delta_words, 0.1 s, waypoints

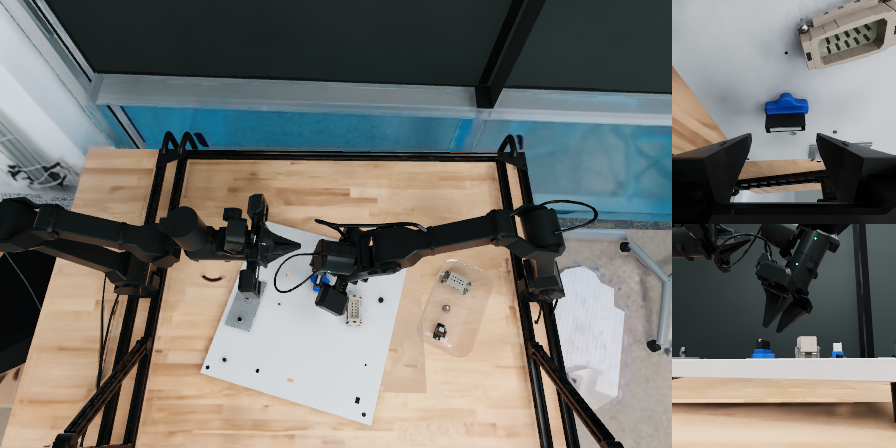R -14 930 308, -45 88 16, -35 -1 -94, 64. Camera 1029, 0 91 42, 100 0 0

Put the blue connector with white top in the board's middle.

R left 3 down 6 away 2 tipaway 1 ccw 4 tipleft 1 open 1
